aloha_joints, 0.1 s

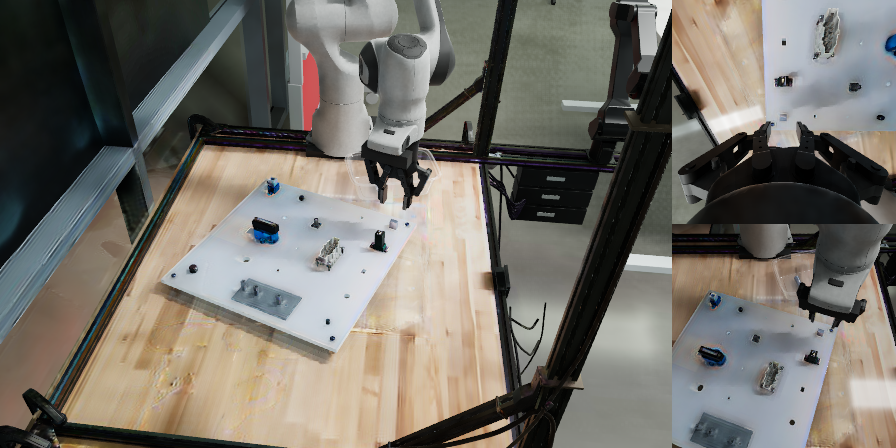R joints 15 -6 8 -159 2 153 -3, 356 153 111, 0 0 -100, -33 -94 0, 41. Camera 1344 152 843, -77 -9 -63, -12 99 0
[0.265, -0.096, 0.146, -2.766, 0.028, 2.674, -0.059, 0.48]

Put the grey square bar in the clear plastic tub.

[0.261, -0.006, 0.146, -2.762, 0.002, 2.757, -0.040, 0.48]
